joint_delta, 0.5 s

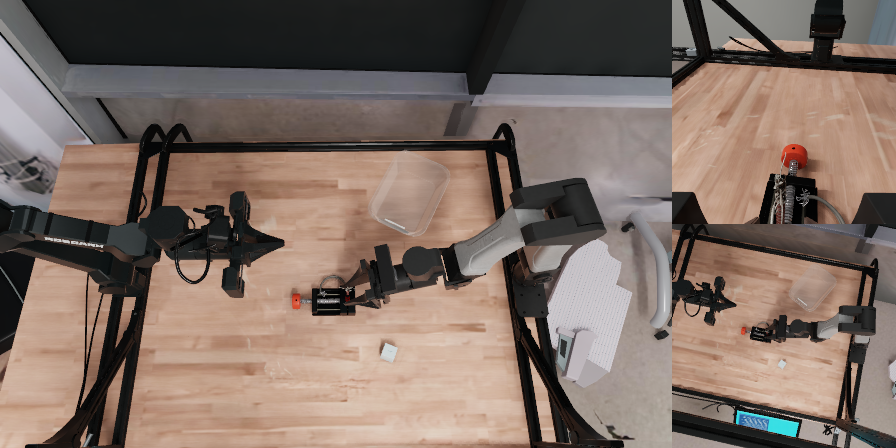R joints 8 100 28 55 0 0, 416 57 73, 95 13 -28, 14 -99 0, 34. Camera 450 315 1068, -1 -40 -92, -100 1 0

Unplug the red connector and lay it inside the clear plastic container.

R501497499497500500466
